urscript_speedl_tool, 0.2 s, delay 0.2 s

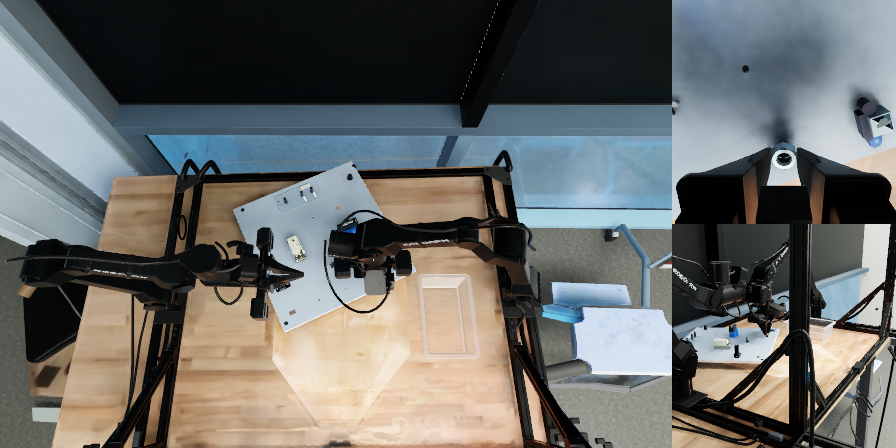R 59 1026 283, 0 100 -5, 100 0 3, 20. Camera 1079, -3 92 38, 100 3 0

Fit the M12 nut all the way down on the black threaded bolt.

speedl(in_tool([0.004, 0.002, 0.017, 0.00, 0.00, 0.00]), a=5)
rq_move(255)
